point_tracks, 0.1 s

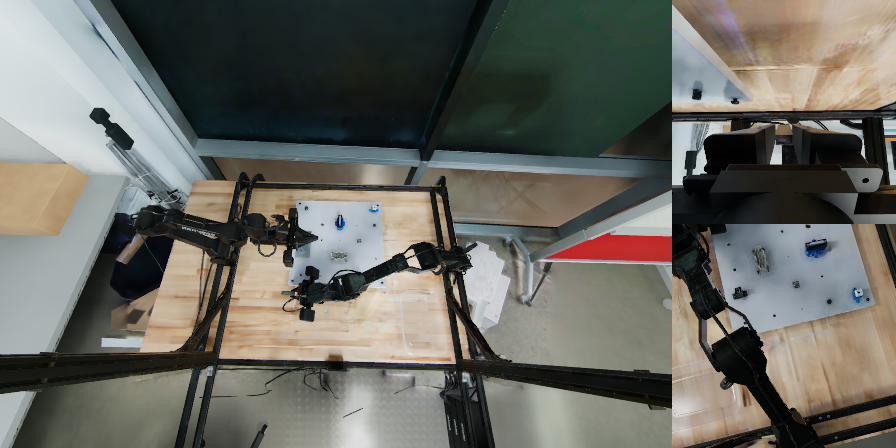R -155 256 940, -87 15 47, -8 90 -44, 16. Camera 1029, 1 -43 -90
0: (321.3, 293.1, 0.883)
1: (294.5, 288.9, 0.948)
2: (293.0, 298.9, 0.932)

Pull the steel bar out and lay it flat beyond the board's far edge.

0: (312.9, 291.7, 0.897)
1: (286.2, 289.4, 0.956)
2: (285.3, 294.9, 0.947)
